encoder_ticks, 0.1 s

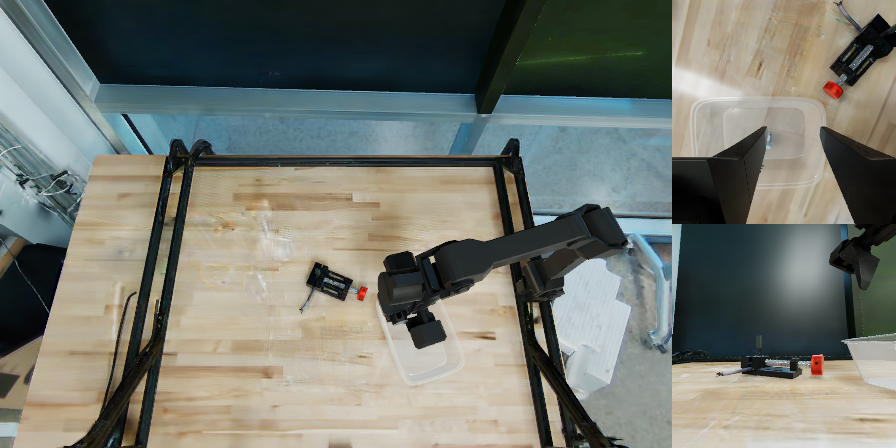R joints 14 94 79 -60 1 -5, 340 81 143, 24 5 -97, 31 -95 3, 48. Camera 476 303 1039, 0 -42 -91, -100 -1 0
2204,3116,2944,1360,2055,1995,48

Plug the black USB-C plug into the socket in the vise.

2250,2979,2801,1417,2053,2042,49
